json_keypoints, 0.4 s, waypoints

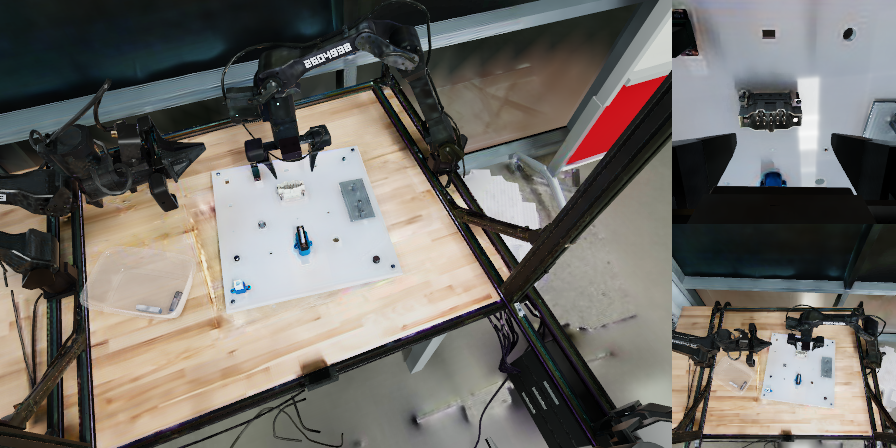R 370 -58 106, 0 28 -96, -99 11 3, 79. Camera 494 562 856, -19 -50 -84, -94 35 0
{"arm": {"points": [369.6, -91.4, 220.9, 419.3, -63.1, 104.3, 320.6, -52.3, 107.2]}}

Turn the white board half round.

{"arm": {"points": [311.8, -91.8, 260.8, 361.2, -64.1, 143.8, 262.1, -53.4, 147.0]}}
